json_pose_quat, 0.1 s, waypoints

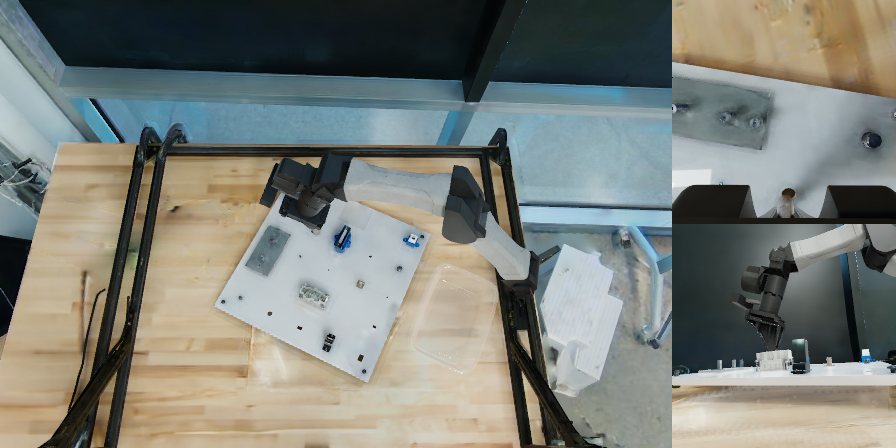R 479 -131 74, 33 -8 -94, -28 -96 -1, 13. Camera 449 296 1067, -2 -40 -92, -100 0 2
{"arm": {"position": [0.479, -0.131, 0.074], "rotation": [0.017, 0.976, -0.139, 0.169], "gripper": 0.013}}

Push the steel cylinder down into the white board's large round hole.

{"arm": {"position": [0.481, -0.139, 0.066], "rotation": [0.021, 0.975, -0.136, 0.173], "gripper": 0.000}}
